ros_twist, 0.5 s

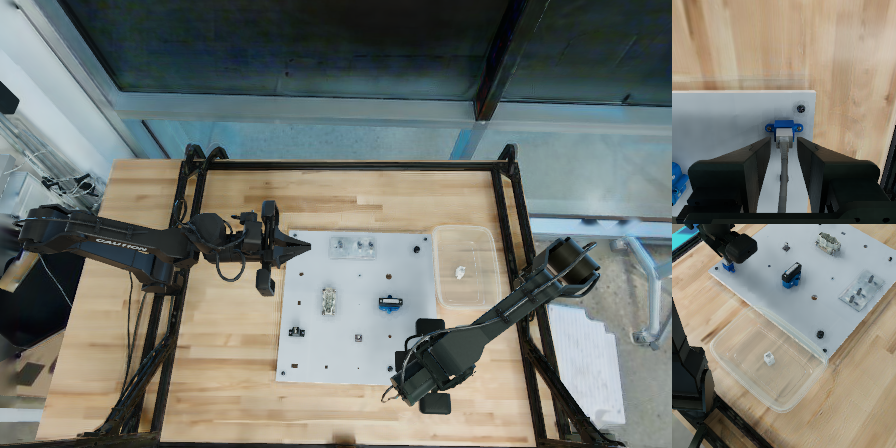R 279 204 72, 0 1 -100, 2 100 1, 25. Camera 469 298 1038, 2 -42 -91, -100 -2 -1

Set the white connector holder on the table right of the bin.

twist: {linear: {x: -0.071, y: -0.006, z: 0.045}, angular: {x: 0.00, y: 0.00, z: 0.00}}
gripper: {position: 0.026}
